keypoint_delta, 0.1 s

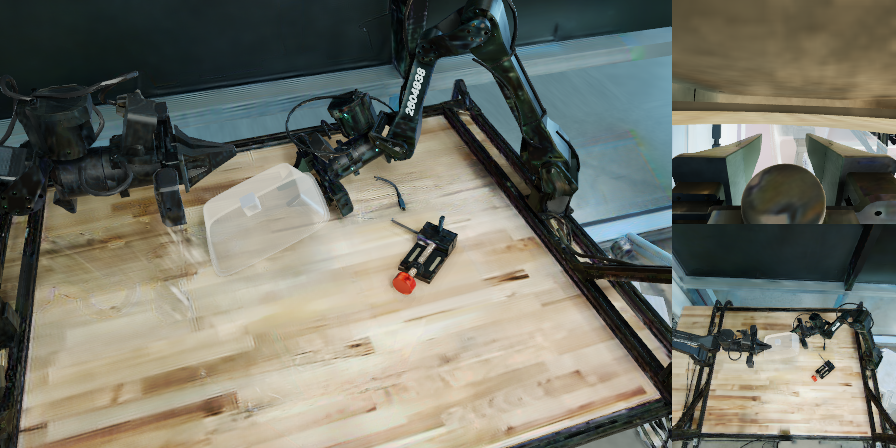R -92 668 752, -86 32 -41, 44 4 -90, 43. Camera 700, 0 70 71, 100 1 0

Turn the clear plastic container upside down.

R516506505503517507506513498
